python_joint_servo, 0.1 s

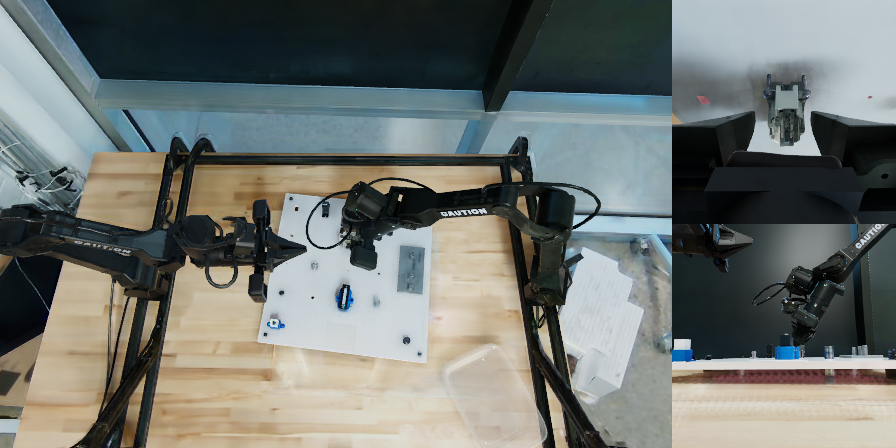R joints -18 112 70 -18 -5 -9, 441 -130 53, 51 -8 -86, 14 99 0, 49. Camera 467 283 1053, 1 -41 -91, -100 0 -1
arm.servo_j([-0.319, 1.946, 1.222, -0.319, -0.087, -0.154])
arm.gripper.move(0.049)

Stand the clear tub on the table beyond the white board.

arm.servo_j([-0.327, 1.894, 1.254, -0.414, -0.099, -0.169])
